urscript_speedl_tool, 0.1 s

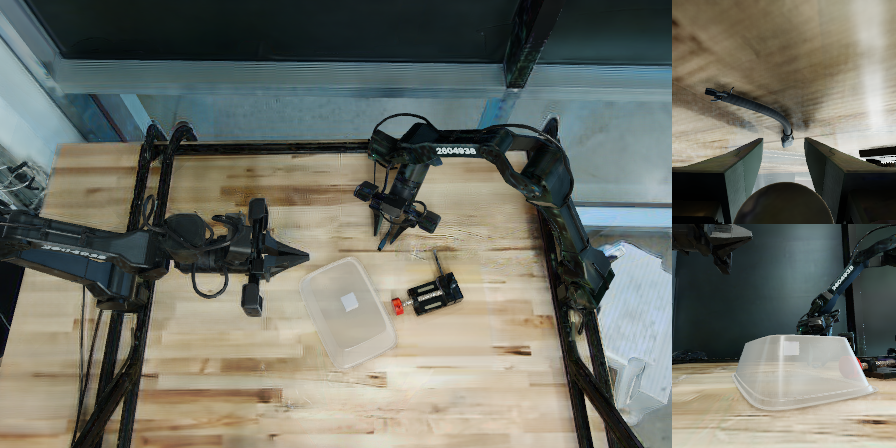R 90 1028 432, -34 71 -61, 87 0 -49, 35. Camera 1043, -2 91 41, 100 2 0

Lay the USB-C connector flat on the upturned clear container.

speedl(in_tool([-0.001, 0.002, -0.010, 0.00, 0.00, 0.00]), a=5)
rq_move(146)
